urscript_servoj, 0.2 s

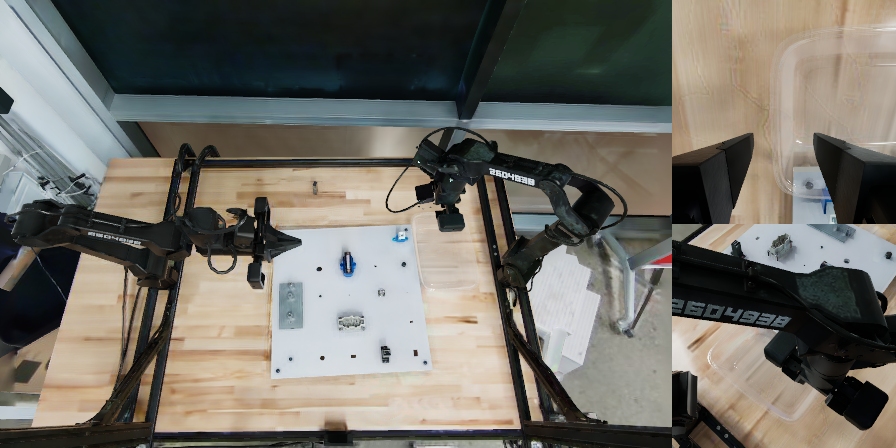R joints -42 87 59 -63 0 -44, 183 -163 85, -1 1 -100, -4 100 1, 44. Camera 466 316 1010, 0 -43 -90, -100 0 0
servoj([-0.7304, 1.5130, 1.0317, -1.1047, -0.0071, -0.7709])
rq_move(113)

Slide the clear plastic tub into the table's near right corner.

servoj([-0.7270, 1.5549, 0.9437, -0.9747, -0.0068, -0.7872])
rq_move(107)
